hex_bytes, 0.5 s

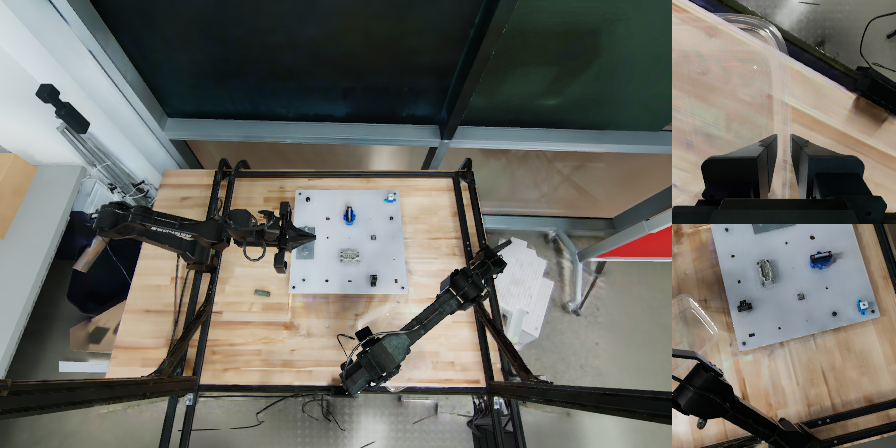R 100 980 23, 0 100 -1, -89 0 -45, 11. Camera 1041, 0 91 42, 100 1 0

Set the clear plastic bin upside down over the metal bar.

7FA72A52C5FE8007F1FFF
